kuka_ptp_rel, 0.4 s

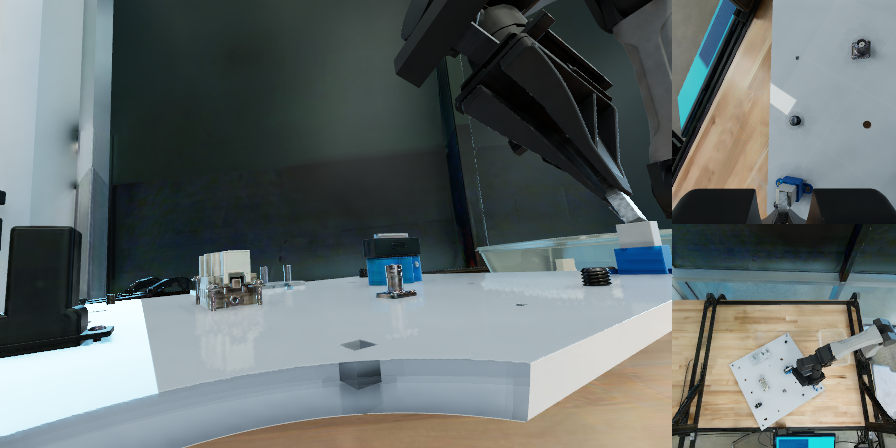R joints 17 96 69 -47 -26 -7, 280 159 92, 11 50 -86, 49 -78 -39, 7. Camera 477 367 50, -2 -99 13, -100 1 -7

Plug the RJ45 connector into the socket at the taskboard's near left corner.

PTP_REL {A1 0.42, A2 1.13, A3 -0.14, A4 0.55, A5 0.42, A6 -0.05}
GRIP(0.0)
